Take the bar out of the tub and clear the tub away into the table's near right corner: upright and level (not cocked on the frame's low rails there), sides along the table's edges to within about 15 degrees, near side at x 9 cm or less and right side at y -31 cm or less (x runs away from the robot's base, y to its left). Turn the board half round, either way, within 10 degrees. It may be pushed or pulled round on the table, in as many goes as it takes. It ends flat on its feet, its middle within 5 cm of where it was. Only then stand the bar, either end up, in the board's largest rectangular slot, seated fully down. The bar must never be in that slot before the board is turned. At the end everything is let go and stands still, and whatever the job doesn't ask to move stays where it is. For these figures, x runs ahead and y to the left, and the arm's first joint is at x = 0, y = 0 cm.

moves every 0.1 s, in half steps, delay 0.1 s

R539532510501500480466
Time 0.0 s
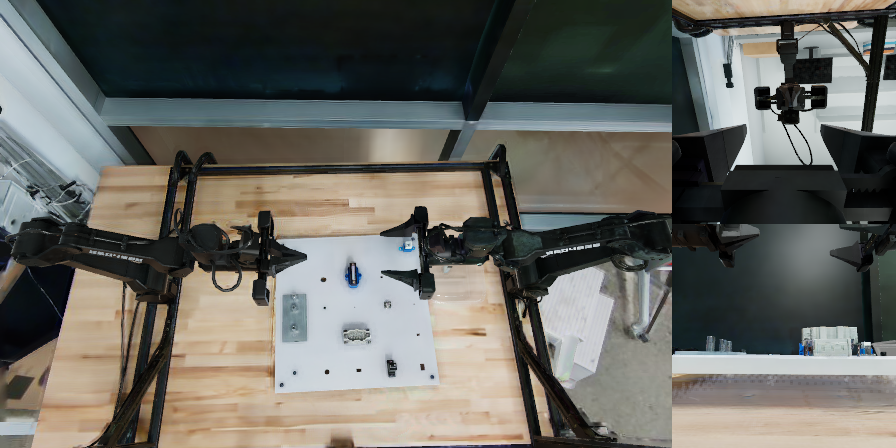C566 R525701323401511502498496400074

R578566518500498459466
R597588523501498447477
R598586521501498447495
R598582521503498449500
R600580521501496449500
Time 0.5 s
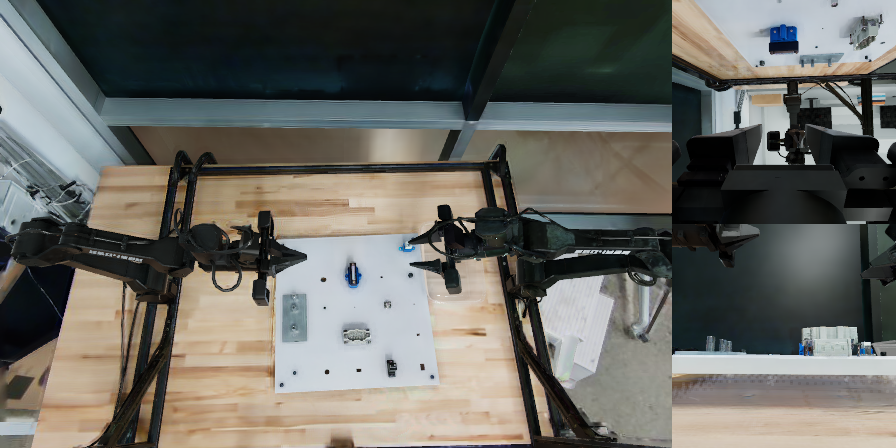C566 R546718328412548501498498400046

R597580523501498449500
R596580520501498449500
R584580519501498455500
R574578519500498459500
R553574511502498469500
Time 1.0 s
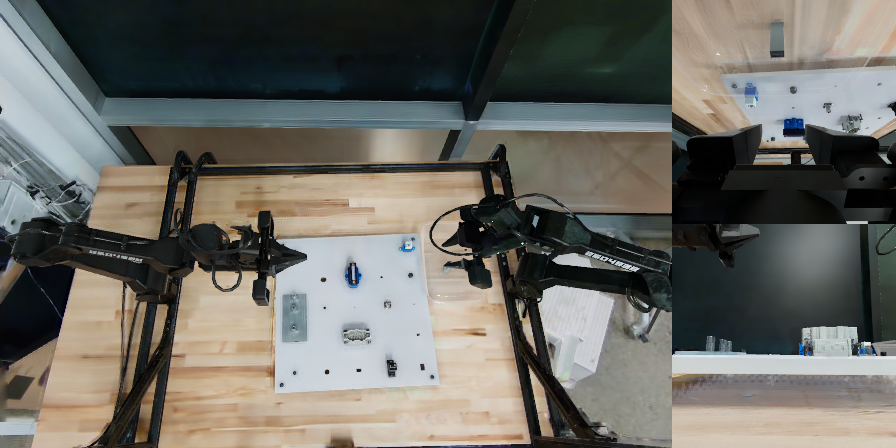C566 R569737334438578500499500400046

R535566507501498480500
R516538504498500491500
R506514501
hold
hold
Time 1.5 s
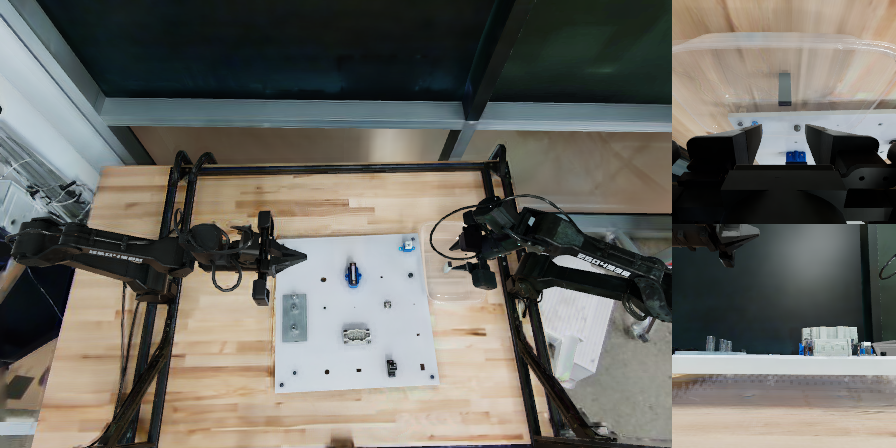C566 R573745335445583500500500400046

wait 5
R500528500
R500558500
R500566500
R500556500
R500530500
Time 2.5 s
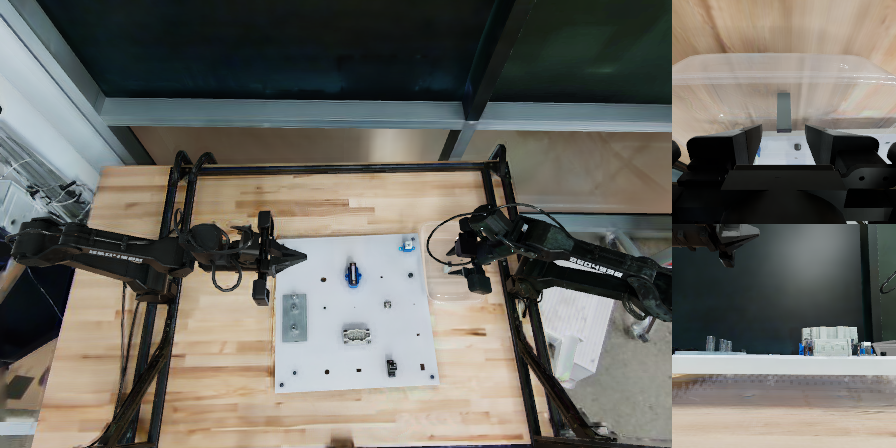C566 R573757334445583500500500400046

R500510500
hold
hold
R500500500502500500460
R500500500500500498460
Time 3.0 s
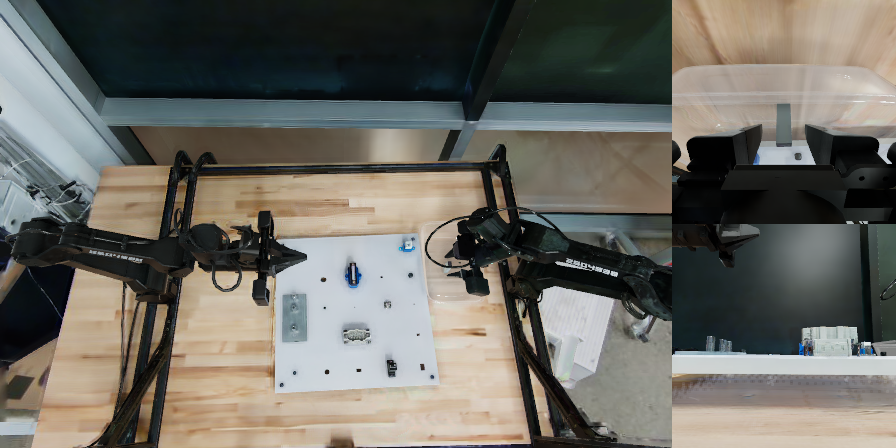C566 R574758334445583500500500400033

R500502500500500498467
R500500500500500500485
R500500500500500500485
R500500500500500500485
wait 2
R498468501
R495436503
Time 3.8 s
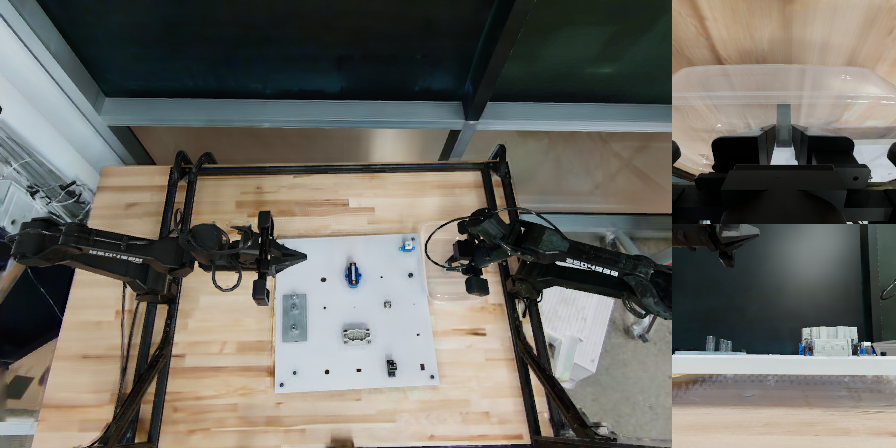C566 R574756334446584500500500400015

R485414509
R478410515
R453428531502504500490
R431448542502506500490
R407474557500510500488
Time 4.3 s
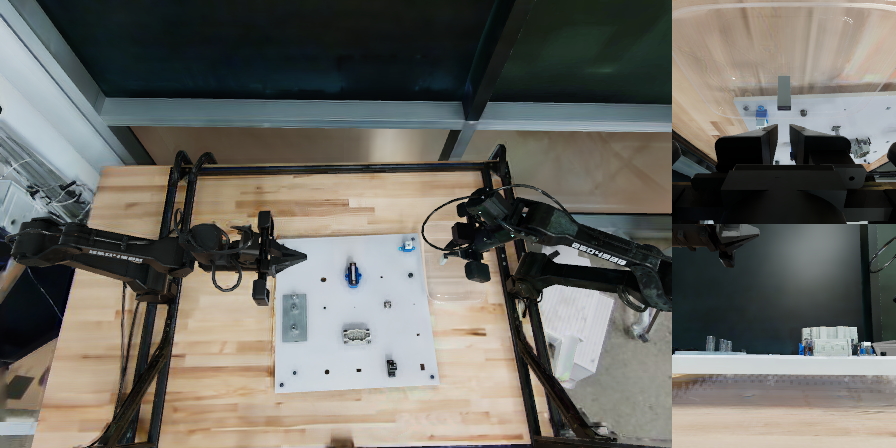C566 R562738341447585502497500400000

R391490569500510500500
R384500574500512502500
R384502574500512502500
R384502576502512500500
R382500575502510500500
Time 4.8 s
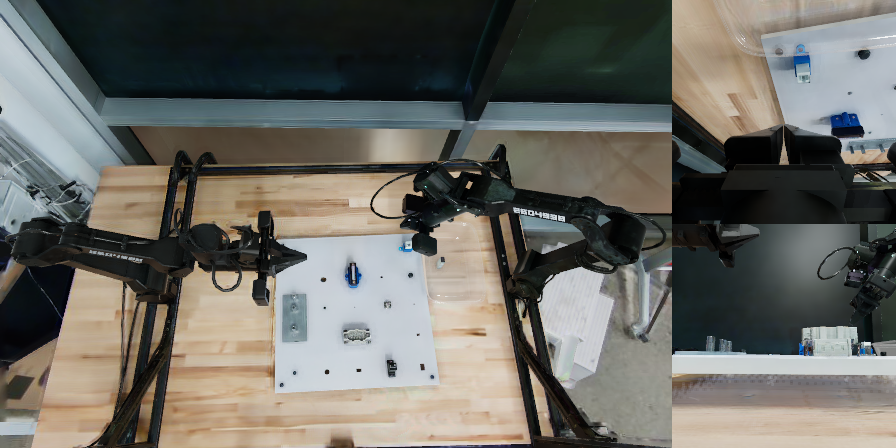C566 R534738359447585507487500401000

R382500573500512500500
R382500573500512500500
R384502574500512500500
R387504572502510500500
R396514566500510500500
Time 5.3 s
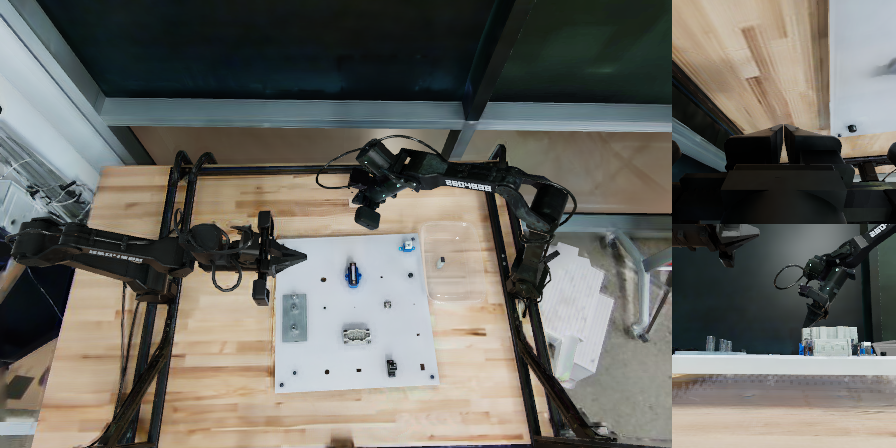C566 R505741377448585512477500403000

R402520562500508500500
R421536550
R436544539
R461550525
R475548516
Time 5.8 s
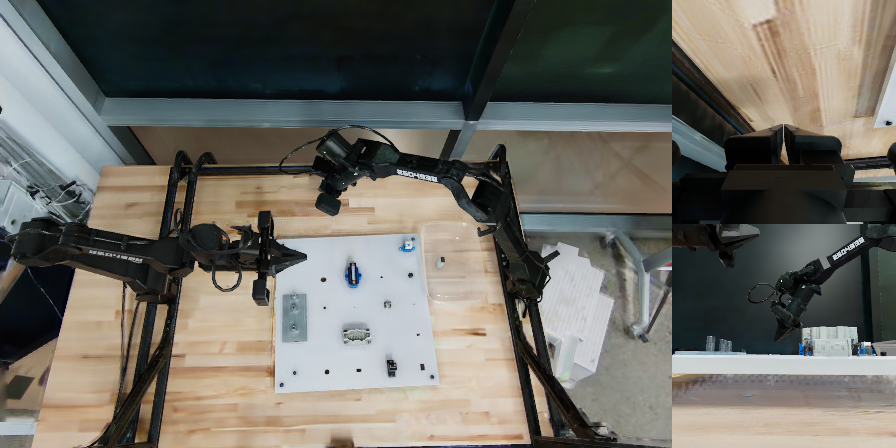C566 R489750387449585513474500403000

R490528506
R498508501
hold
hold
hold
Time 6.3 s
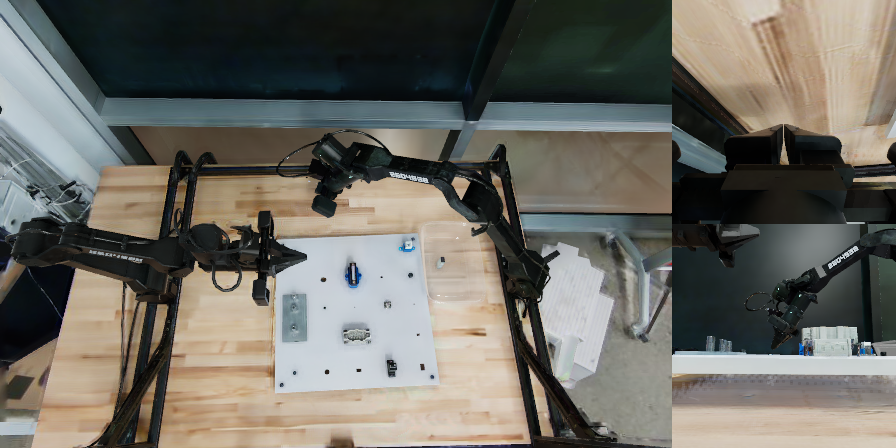C566 R488754387449585513474500403000

hold
R524470486500500500540
R547440471500500500540
R569442456500496500536
R581456449500494500516
R598478438500490500505
R606488434500488500500
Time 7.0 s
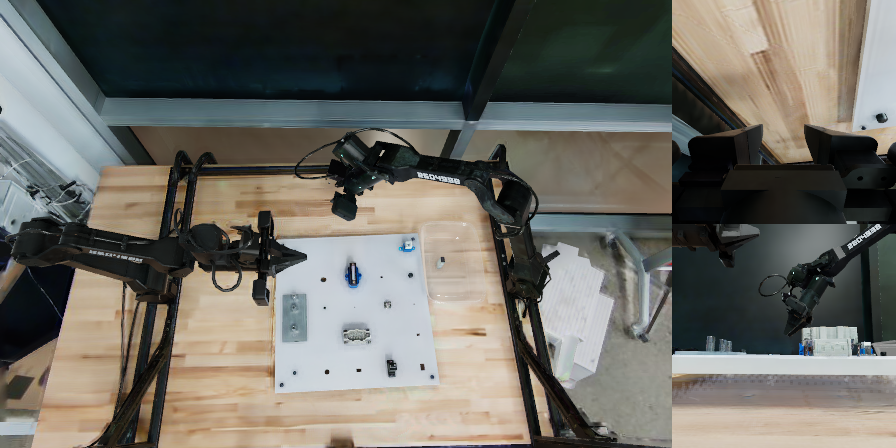C566 R505741377448585512478500403044

R613496430500486500500
R613498428500486500500
R613498428500488500500
R613500428500486500500
R615498428500486500500
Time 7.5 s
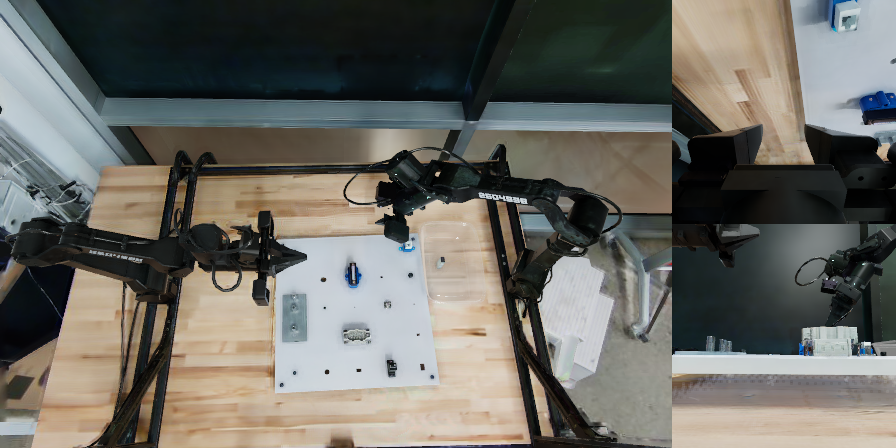C566 R537739358447584505490500400044

R615498428500486500500
R611500429500486500500
R609504431500486500500
R591514443500490500500
R576526451500494498500
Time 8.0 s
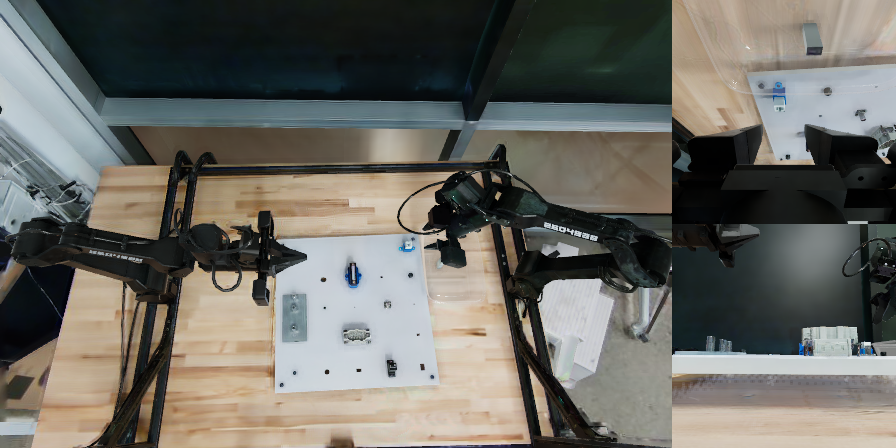C566 R562739342446584499500500400044

R554536466
R542546474
R522530487
R507510496
hold
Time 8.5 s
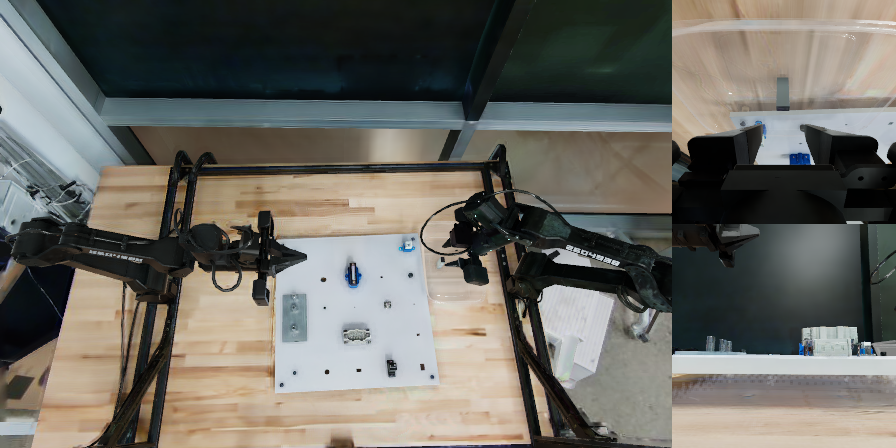C566 R570746337447585499501500400044

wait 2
R500530500
R500560500
R500566500
R500556500
R500530498
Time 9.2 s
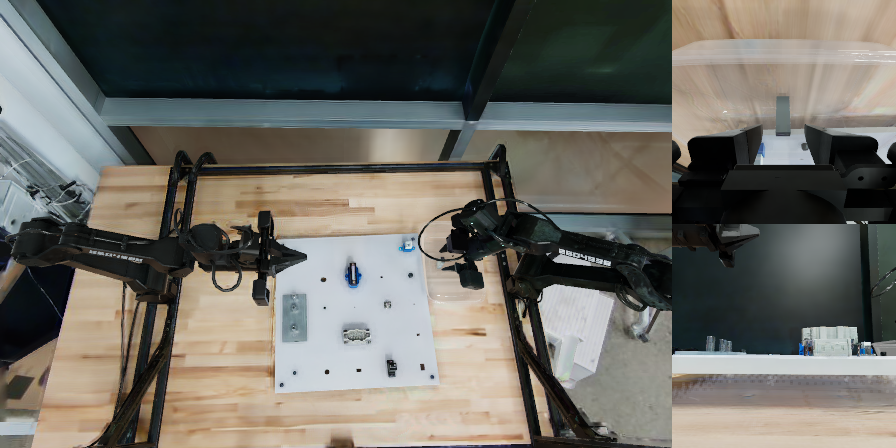C566 R570757337446584499501500400044

R500510498
hold
hold
hold
R502502500500498500460
R501500502500498500460
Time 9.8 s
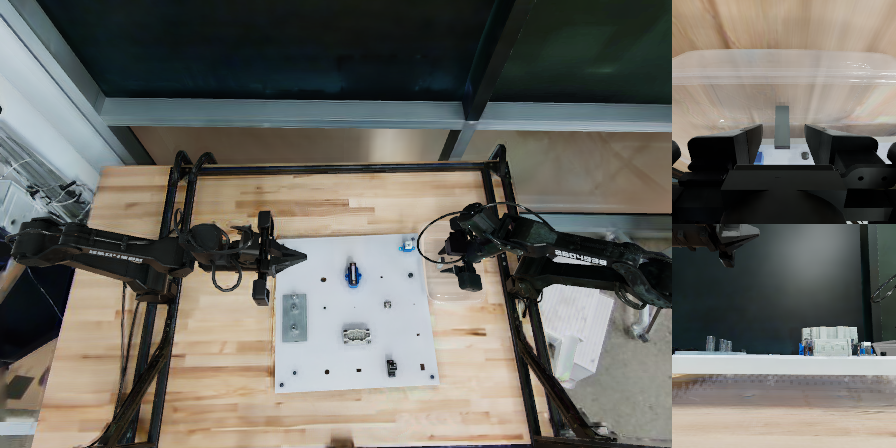C566 R570758337446584499501500400032

R500500500500500500467
R500502498498500500484
R500500498498500500485
R500500500500500500485
hold
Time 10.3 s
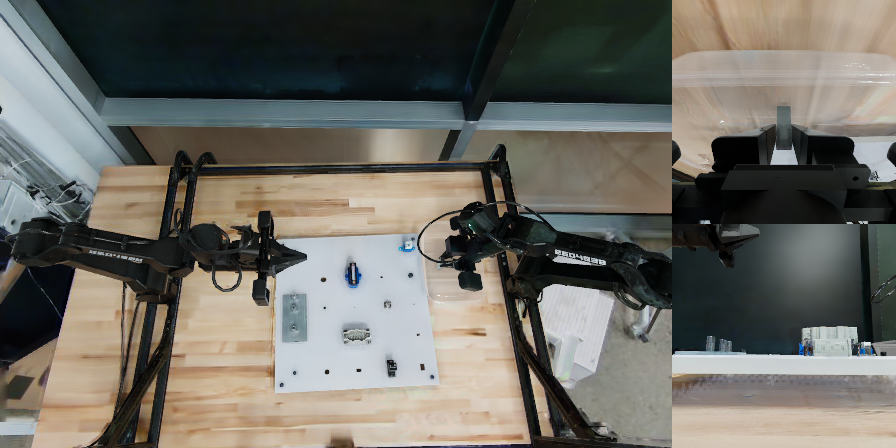C566 R570758337446584499502499400015

hold
R498470501
R497440503
R487416509
R481412512
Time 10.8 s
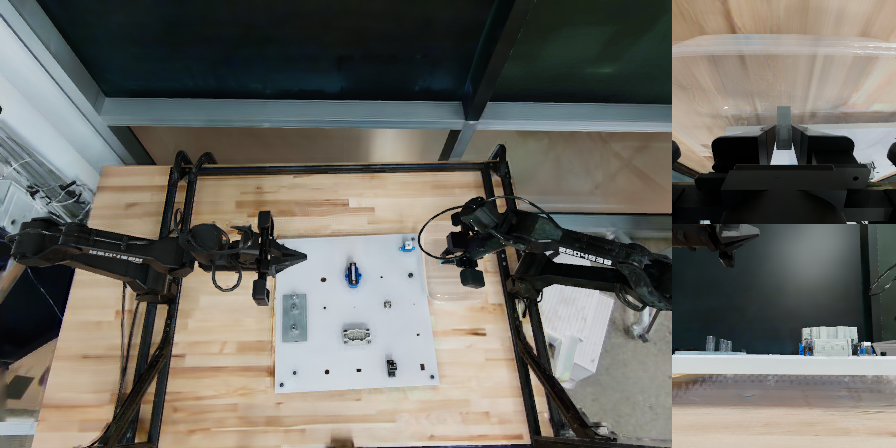C566 R569749338447584499502499400015

R456426526500504502490
R437446538500508500490
R412472554500510500490
R397488564500510500490
R389498571500514502490
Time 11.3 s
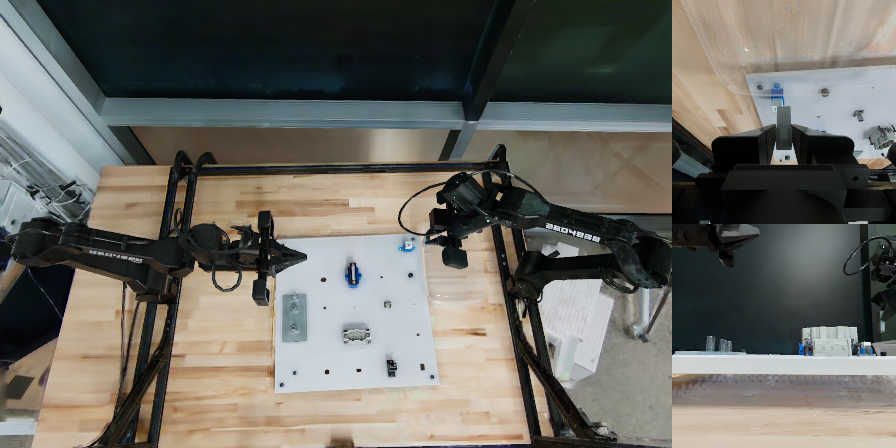C566 R551738348447585502496500400015

R387500570500514500490
R385500570500512500490
R387502572500512500490
R387500572501514502490
R385500572501514502490
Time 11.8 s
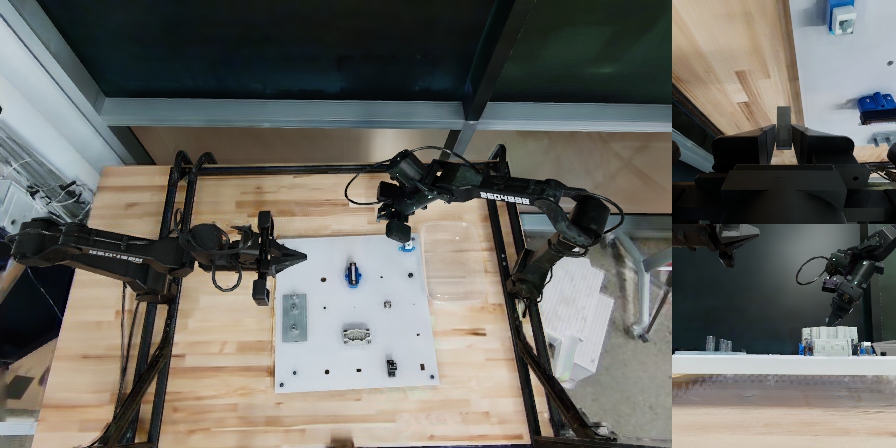C566 R520739368448585509483500401015

R385502570500514500490
R389504571500512500490
R399514563500510500490
R407522557500508500490
R426536547
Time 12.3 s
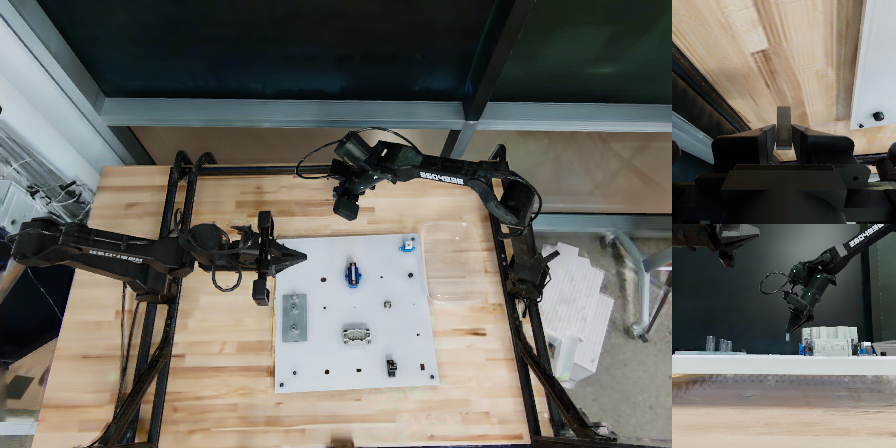C566 R495744383449585513474500403015

R441544539
R461546523
R476544512
R491524504
R496508501
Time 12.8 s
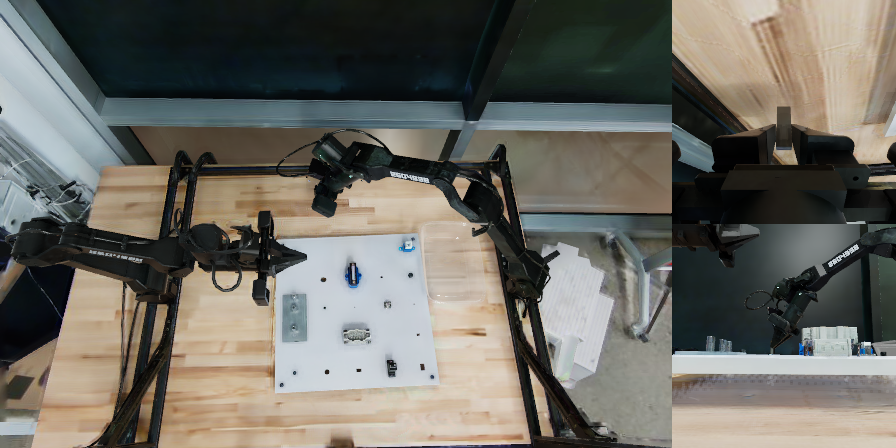C566 R488754387450585514474500404015

hold
hold
hold
hold
R500508500501500502490
R502518500
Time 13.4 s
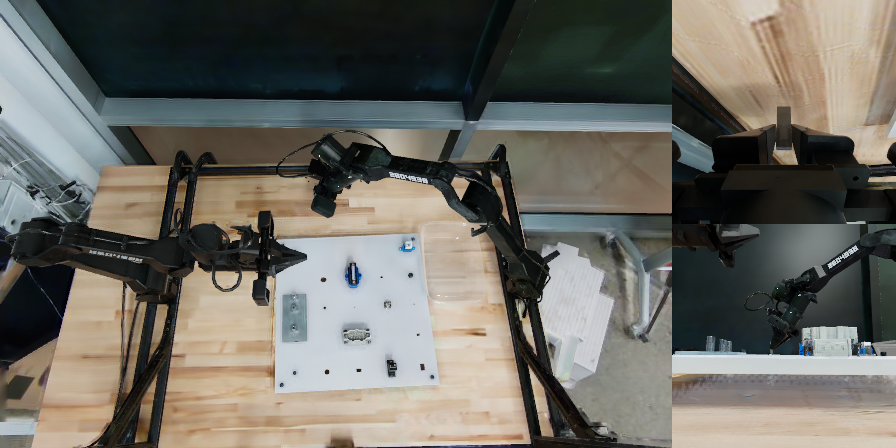C566 R488754387449585514474500403015

R500520500501500502490
R500512502
R500506500
R500506500
R500510500
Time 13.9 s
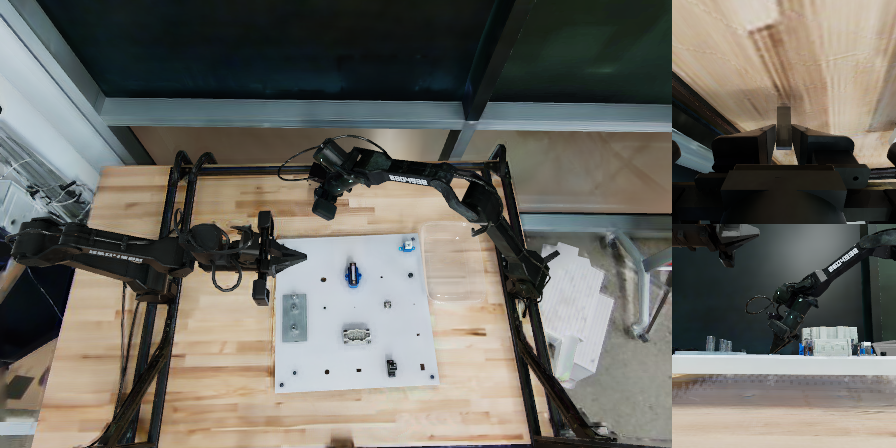C566 R488757387448584514474500403015

R500514500500500502490
R502512500
R500506500
hold
hold
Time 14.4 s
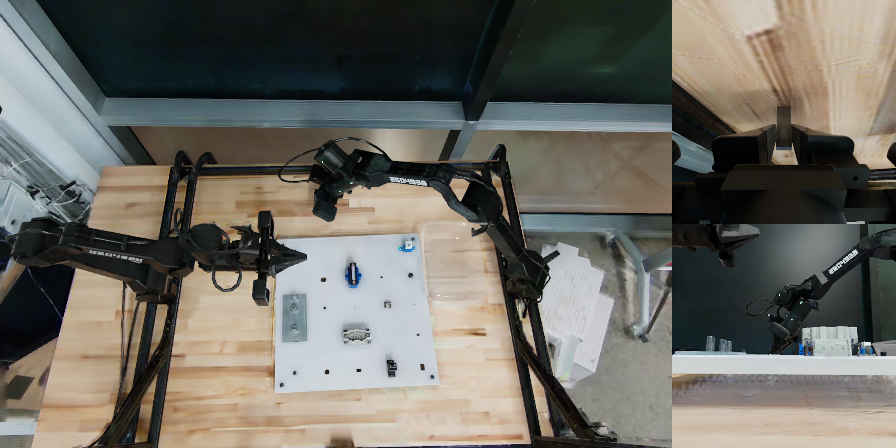C566 R488759387447584514474500403015

hold
R500502500500500500531
R500502500500500500531
R500502500500500500525
R502500500500500500506
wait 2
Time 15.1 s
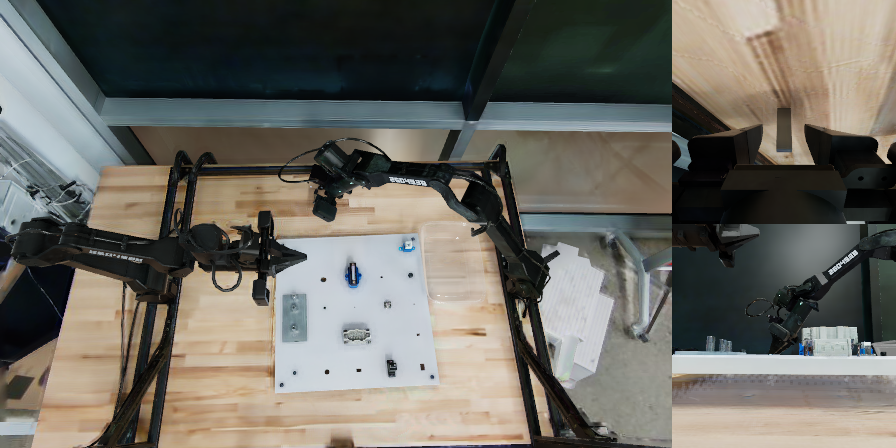C566 R488760387447584514474500403045

hold
R520476495
R542454488
R563440481
R572438477
R587448473500496494500
R601458470499494487500
